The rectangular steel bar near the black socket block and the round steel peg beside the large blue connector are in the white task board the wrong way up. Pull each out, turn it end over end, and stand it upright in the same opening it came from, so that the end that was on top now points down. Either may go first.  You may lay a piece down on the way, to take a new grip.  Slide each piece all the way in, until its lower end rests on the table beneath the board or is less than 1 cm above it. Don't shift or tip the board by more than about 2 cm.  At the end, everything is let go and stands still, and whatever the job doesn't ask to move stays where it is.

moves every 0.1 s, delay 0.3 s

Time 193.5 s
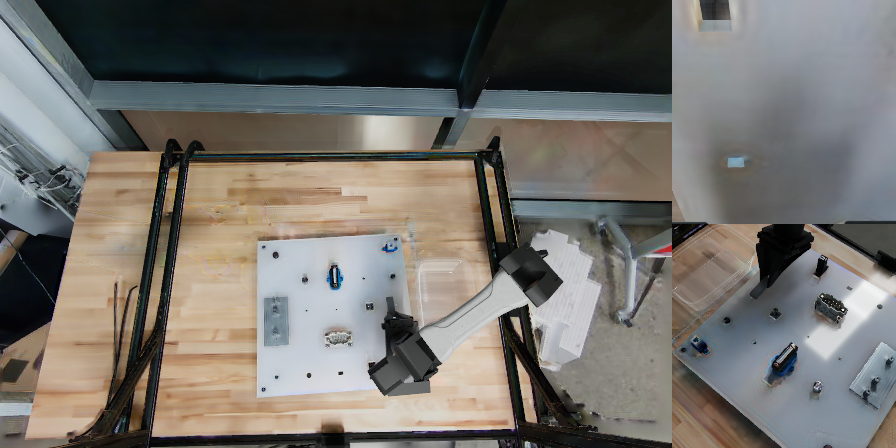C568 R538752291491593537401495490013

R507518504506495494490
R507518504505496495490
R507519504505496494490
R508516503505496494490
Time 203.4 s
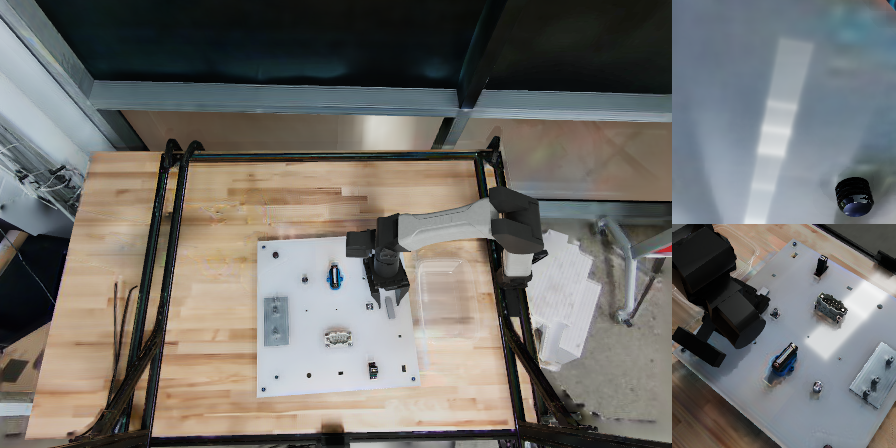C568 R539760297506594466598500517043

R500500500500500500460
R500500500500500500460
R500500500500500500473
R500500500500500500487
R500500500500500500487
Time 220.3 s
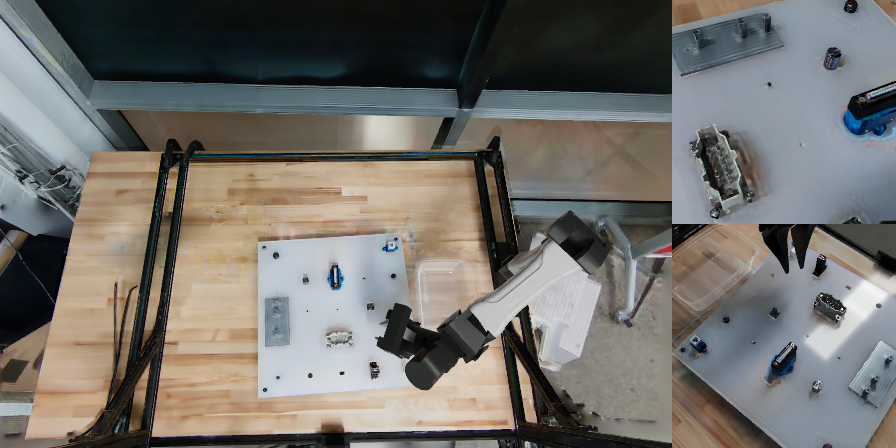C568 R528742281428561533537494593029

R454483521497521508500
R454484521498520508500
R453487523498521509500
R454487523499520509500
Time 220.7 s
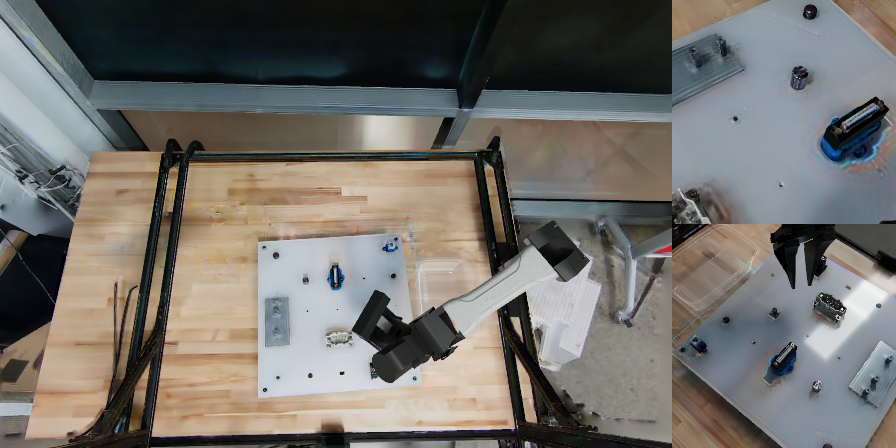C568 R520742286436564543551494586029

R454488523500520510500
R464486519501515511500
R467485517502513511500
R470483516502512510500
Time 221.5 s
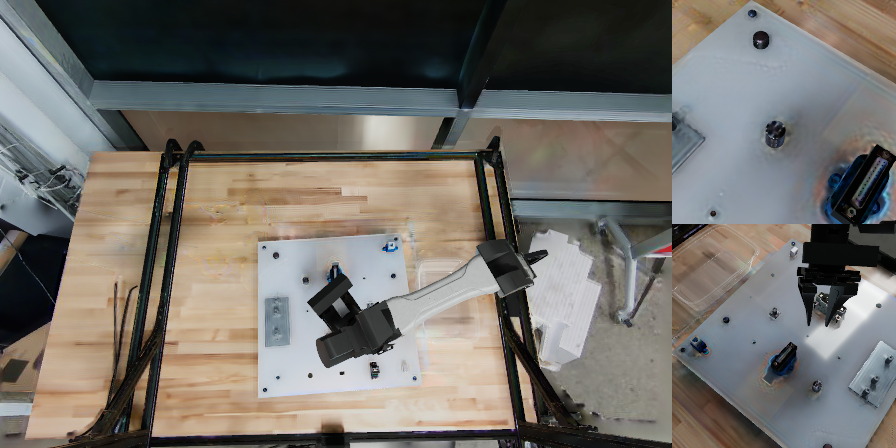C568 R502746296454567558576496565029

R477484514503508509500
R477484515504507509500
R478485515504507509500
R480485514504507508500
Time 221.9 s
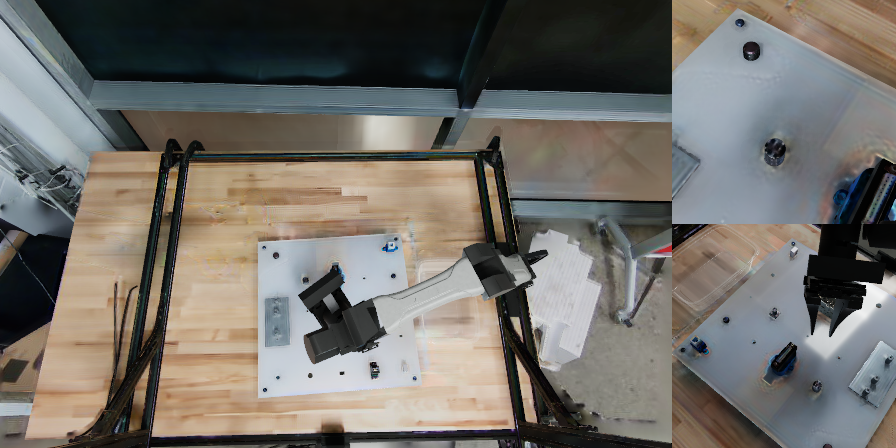C568 R499747298458568561580496560029

R483485513504505508500
R483484511504504509500
R485483511504503509500
R485483511504503509500
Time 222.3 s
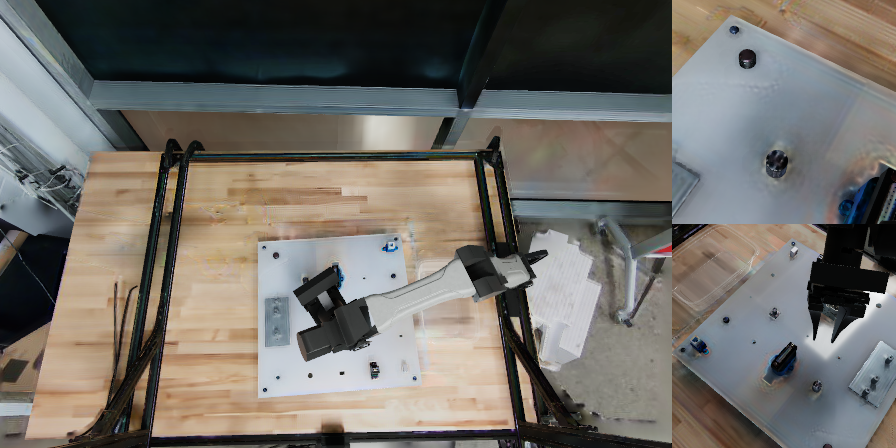C568 R496747299461568562582496556029

R485483511504503508500
R487483511505503508500
R488485510504503507500
R492490507503502505500
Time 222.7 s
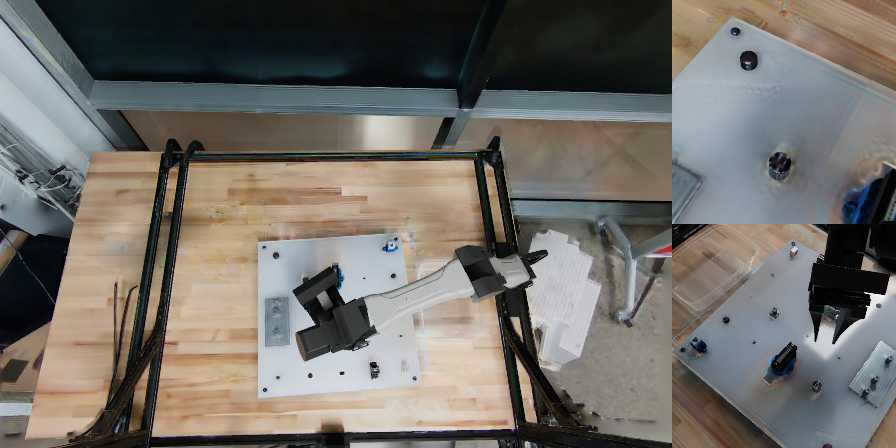C568 R496747299461568562583497556029

R495493503502501503500
R498497501
hold
hold
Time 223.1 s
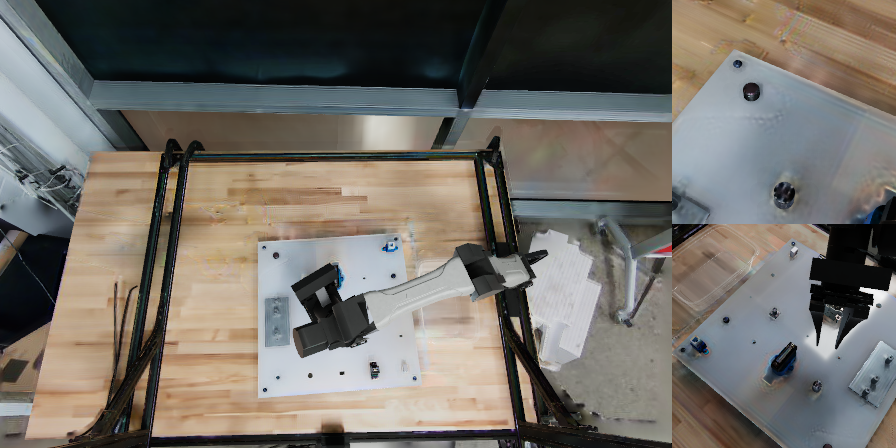C568 R493743302458563565584500554029

R500502499
R500502499
R500502499
R500502499
R500502499
R501502499
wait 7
R496511508506504503513
R491521516512507507513
R494521516512507505506
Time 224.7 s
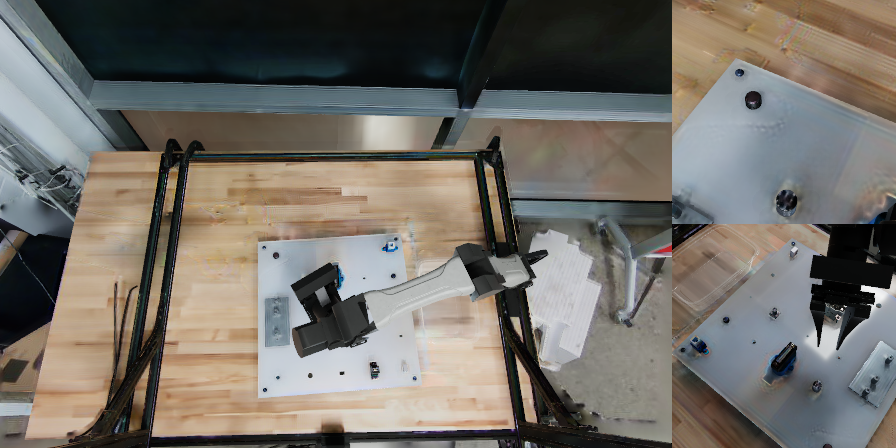C568 R492743302458562566584500554029

R498523521515508503500
R496517521515508505500
R494514522515508507500
R498510518512507504500
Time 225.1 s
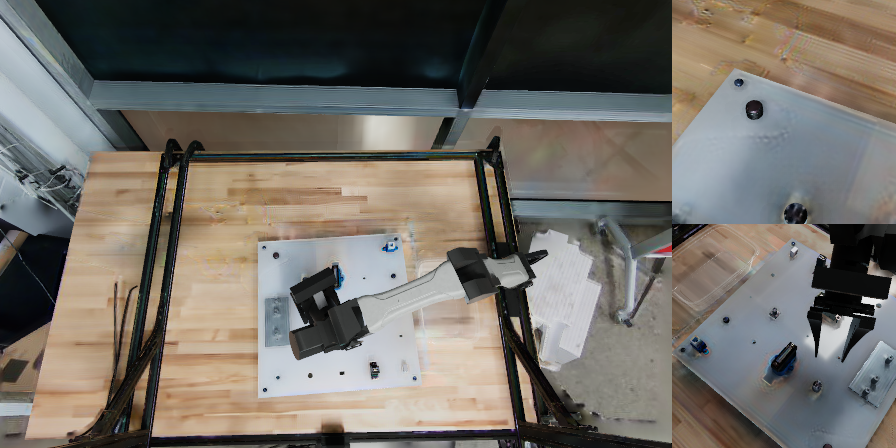C568 R489748304457555572586502550042

R499508517510506503500
R498505516508505503500
R496503516507505504500
R497503515507505503500
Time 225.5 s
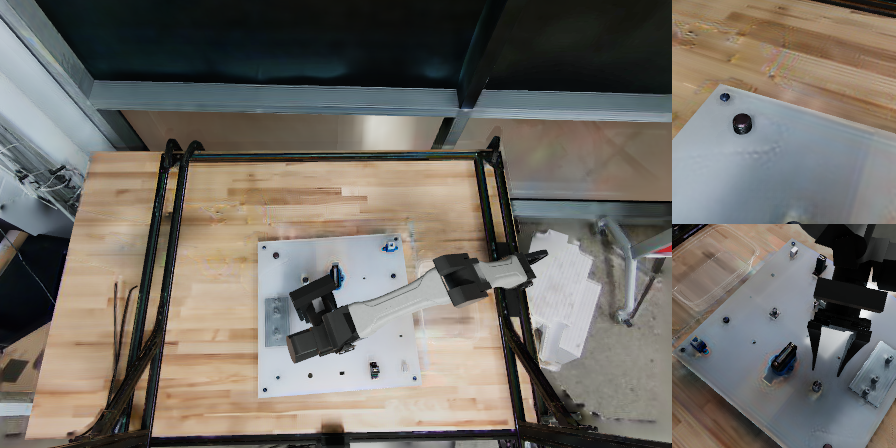C568 R487754308459545579589500545042

R498502511505504502500
R497500509504503503500
R495496509503503504500
R494498510504503503500
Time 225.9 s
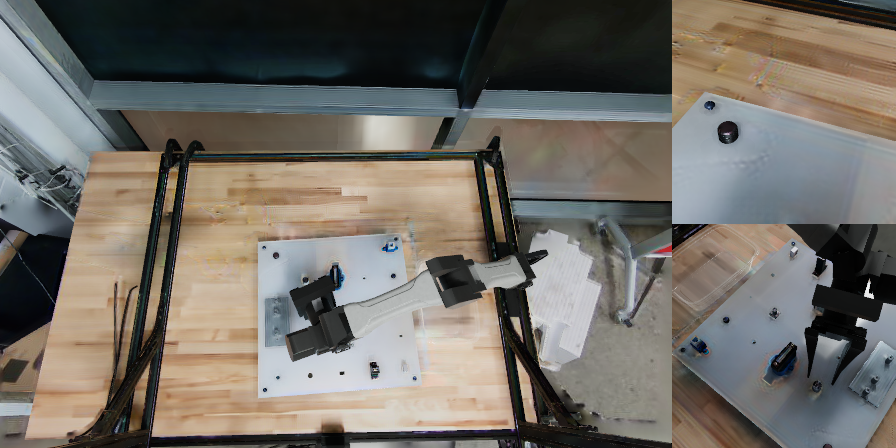C568 R487757311462540583591499542042

R495501511504503503500
R496499509503502503500
R498499508502502501500
R501499507502502500500
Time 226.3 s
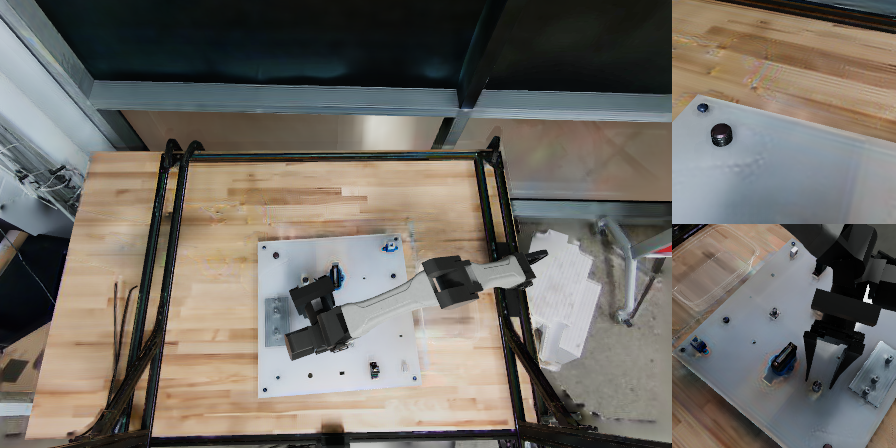C568 R487758312463538584591499541042

R501499506
R500499505
R500499505
R500499504
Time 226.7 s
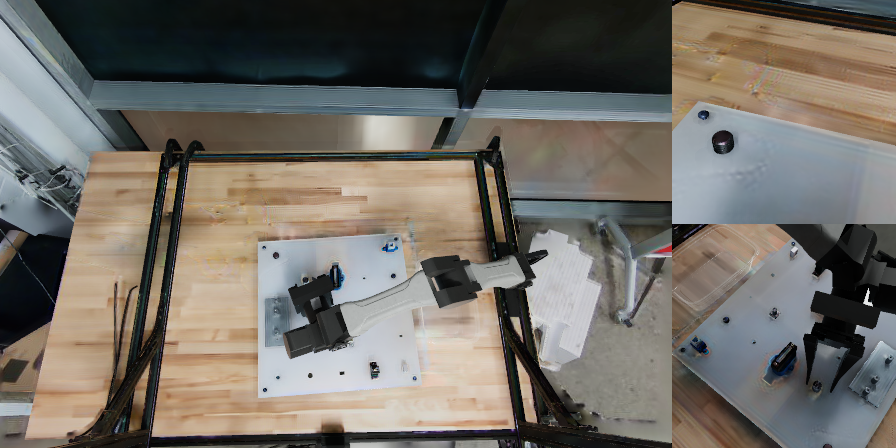C568 R486758313463537585592501540042

R499499503
R499499503
R499499502
hold
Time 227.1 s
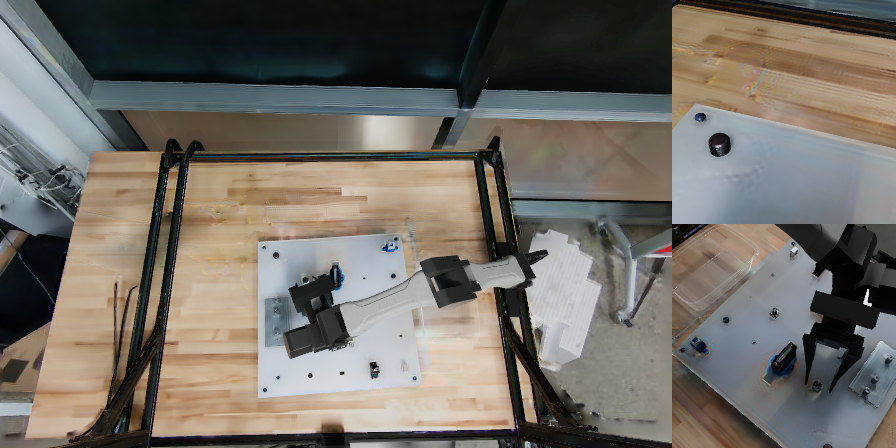C568 R486758314463536586592500539042

hold
R500499498
R500499497
R500499498
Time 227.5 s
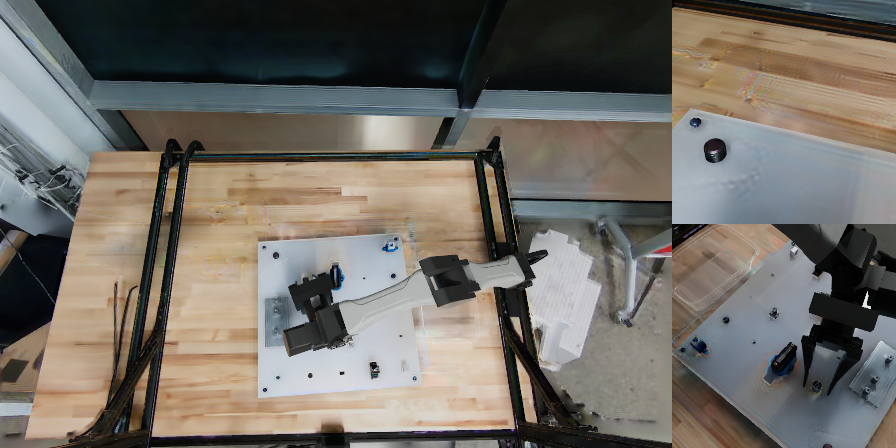C568 R486758315464536586592500538042

R500499498
R500499498
R500499498
R500499498
hold
R500499499500500500460
R500499500500500500460
R500499500500500500474
R500499500500500500487
R500499500500500500487
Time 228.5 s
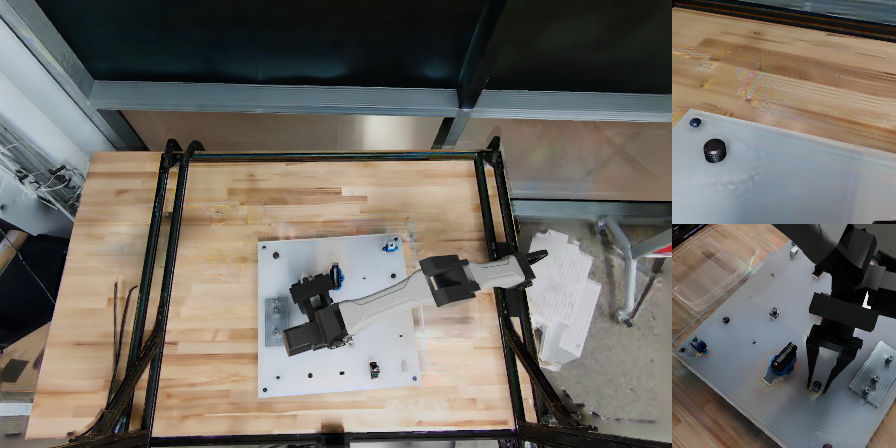C568 R486758315464536586592500538020

R500500500500500500487
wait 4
R498486499499500503490
R497472499498500506490
R497466499498500507490
R497459499497500508490
R497453499497500509490
R496451499497500510490
R496452499497500510490
R496454499497500510490
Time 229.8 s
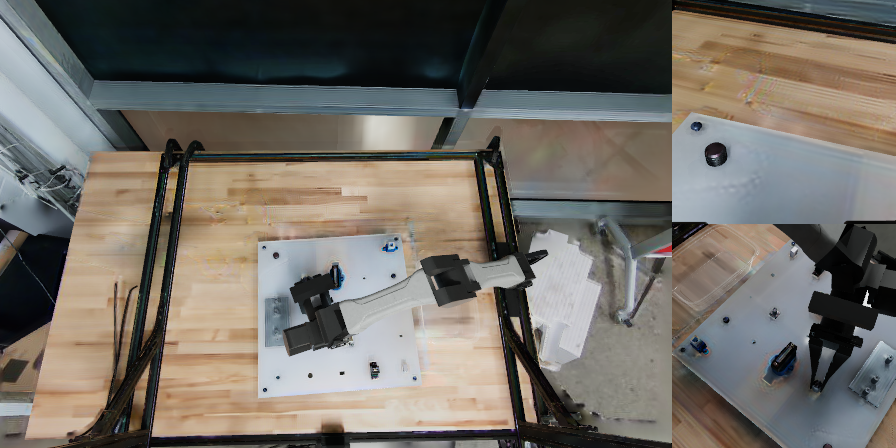C568 R486756315464536586592501538013

R496460499497500510490
R496464499497500509490
R496469499497500508490
R497474499498500507490
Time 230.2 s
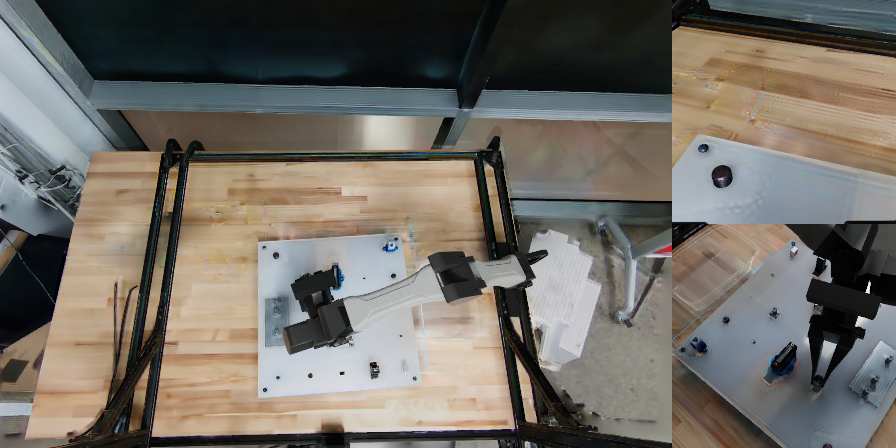C568 R486750315463535586592504538013

R497475499498500507490
R497475499498500507490
R498478499498500506490
R499486500499500503490
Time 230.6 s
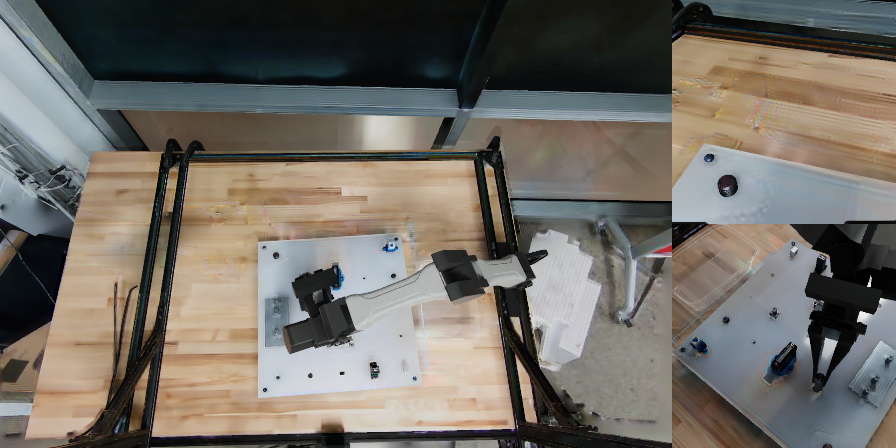C568 R485747315462535585592507538013

R500496500
R500503500
R500504500
R500504500
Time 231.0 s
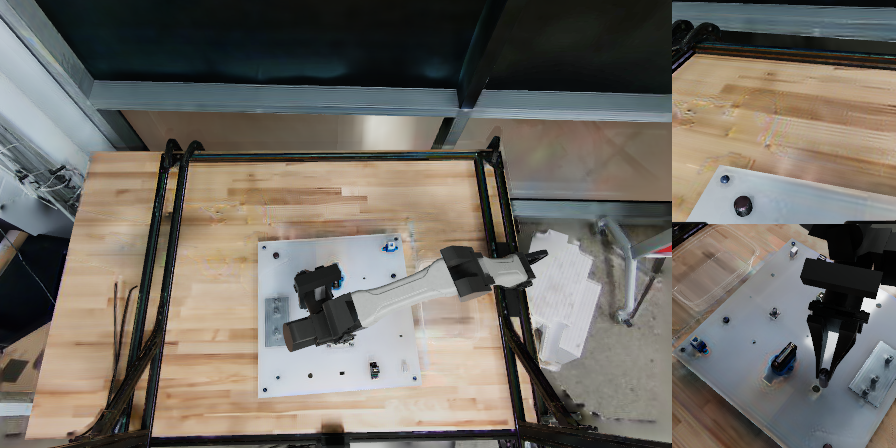C568 R485741315460535585592513538013

R500504500
R500503500
R500503500
R500504500
R500505500
R500505500
R500505500
R500505500
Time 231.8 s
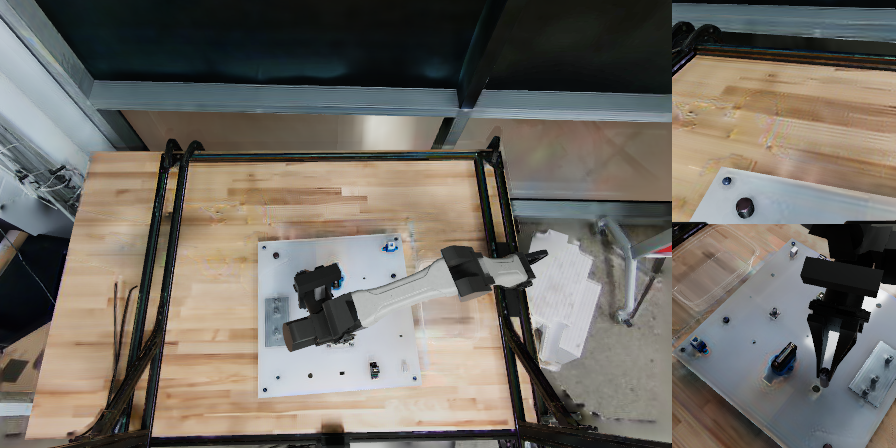C568 R484740315460535585591513538013

R500505500
R501505500
R500505501
R500504501
R501503500
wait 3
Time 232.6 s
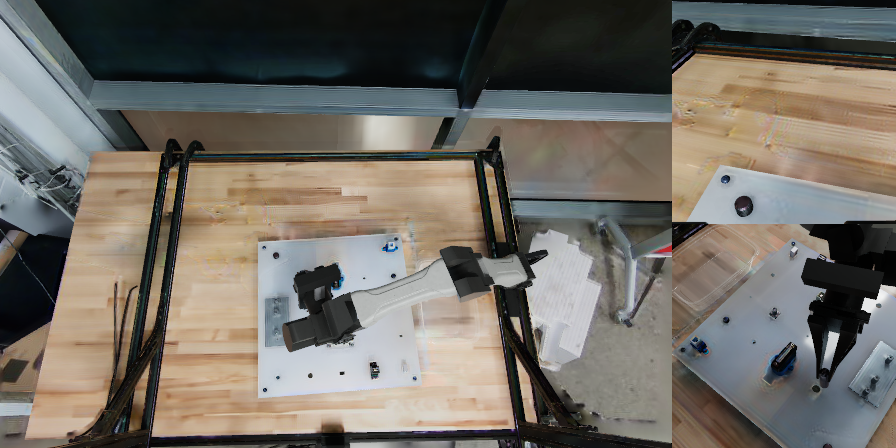C568 R484741315460535585592512538013

R504496498498493496490
R507492495497487491490
R516486494497481485490
R517472492496477485490
R517468491495475487490
R518473491495474487490
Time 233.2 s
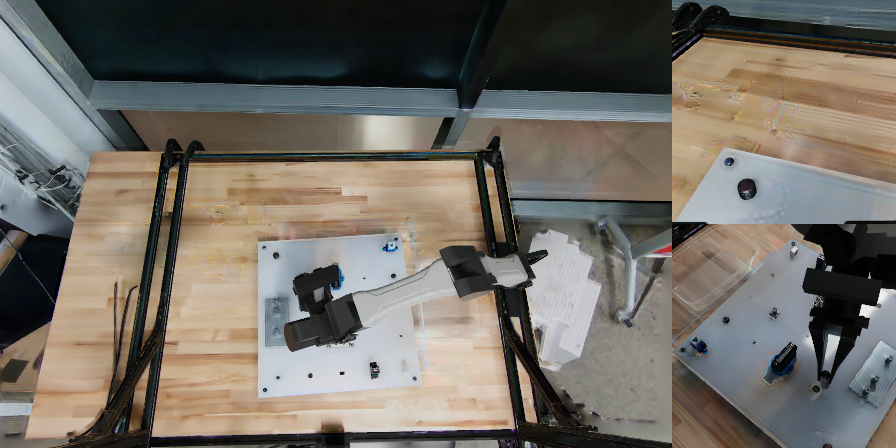C568 R484745313456538581589509544013

R521484493495473487490
R522492493495472488490
R522494492495472488490
R521492491495471489490
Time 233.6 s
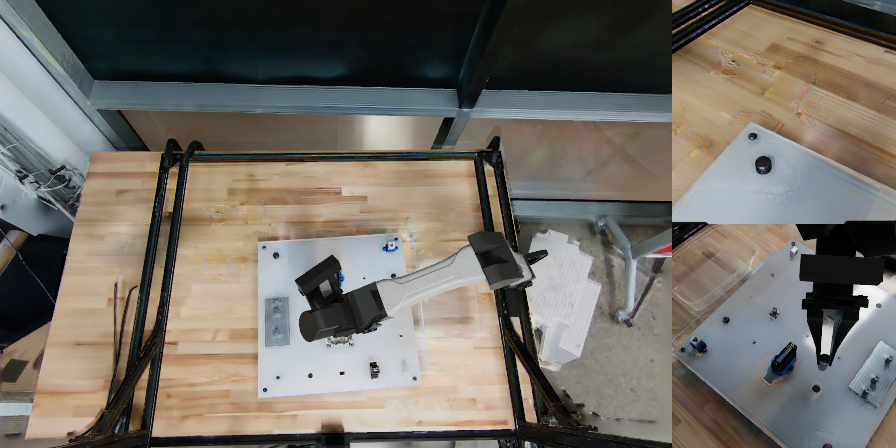C568 R488739310444547568578503563013

R520490489494471491490
R520490489494471492490
R520490488494471492490
R520491487495471492490
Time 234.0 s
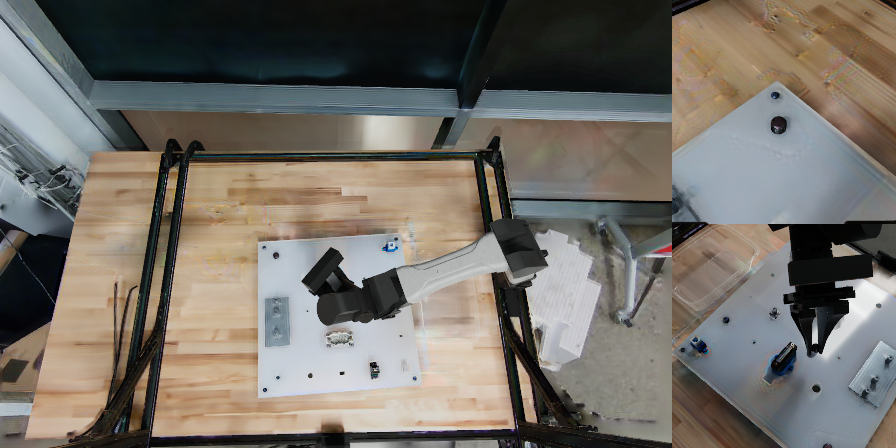C568 R494740308436558549560498580013

R521491487496471492490
R522491487496471492490
R523492487497471492490
R523492488497471492490
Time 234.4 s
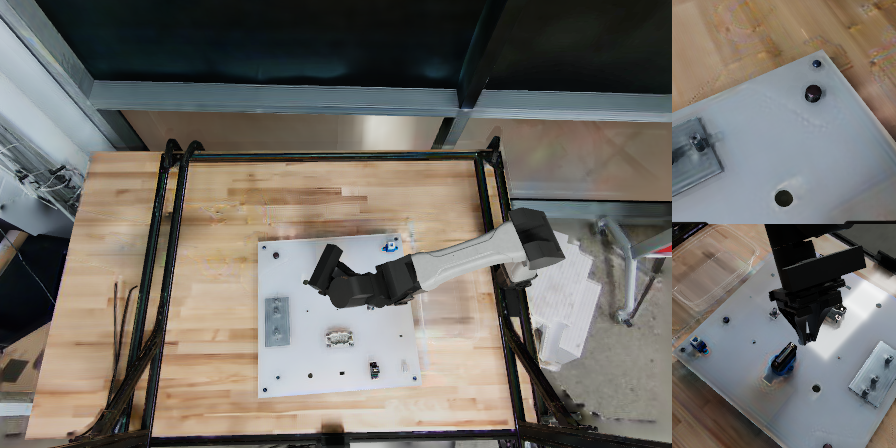C568 R498740306432567529538498593013

R524492487497470492490
R524491488498470493490
R522490488498470494490
R521488488499471494490
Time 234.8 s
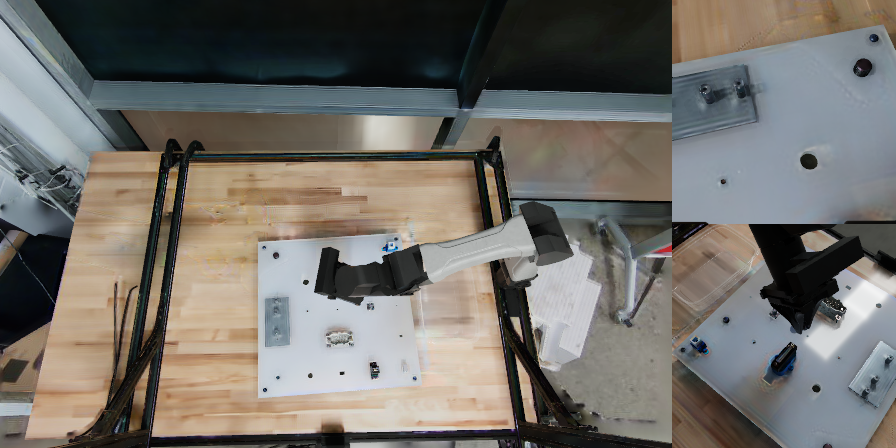C568 R504741303436576510512498599013

R519487488499471494490
R515483488499472496490
R510481488499472498490
R510484490501472497490
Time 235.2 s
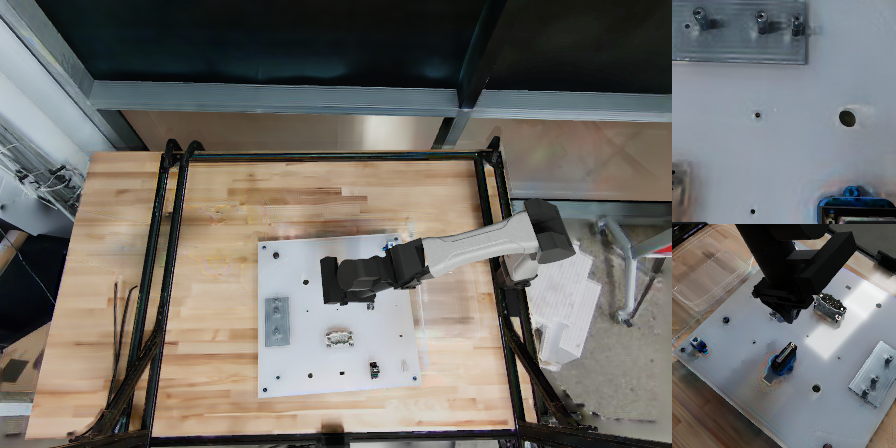C568 R512743300448585494486498599013

R511489491502472496490
R509494491503473495490
R510498491504473494490
R510499491505473494490
